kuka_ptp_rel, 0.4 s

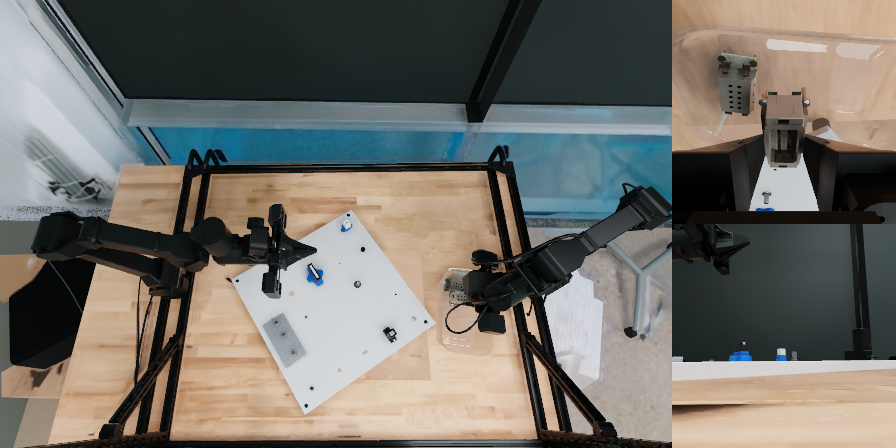R joints 29 46 31 -51 14 30, 179 54 90, 46 -3 -89, 6 100 0, 27. Camera 478 300 1028, 2 -43 -90, -100 -1 -1

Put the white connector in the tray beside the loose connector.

PTP_REL {A1 0.04, A2 1.00, A3 -5.61, A4 6.61, A5 -0.04, A6 0.22}
GRIP(14.1)
